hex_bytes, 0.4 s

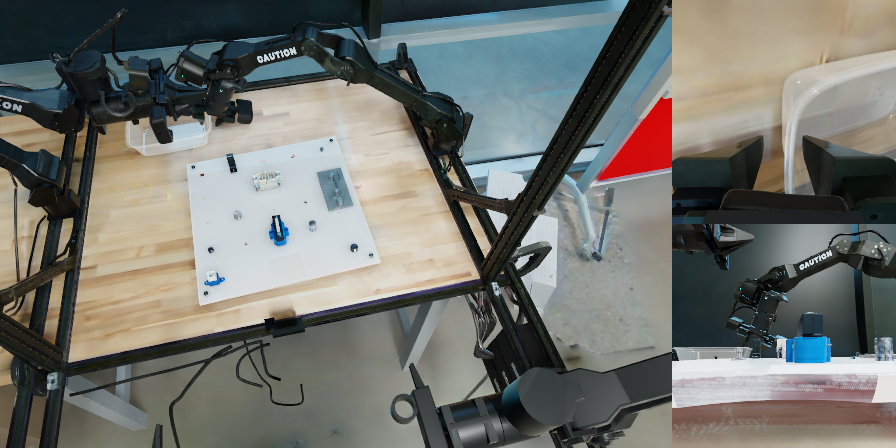R -335 800 870, -44 87 21, -89 -39 -23, 33. Camera 838, 0 83 56, 100 0 0

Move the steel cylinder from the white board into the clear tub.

7B57EC7098098057FF92F
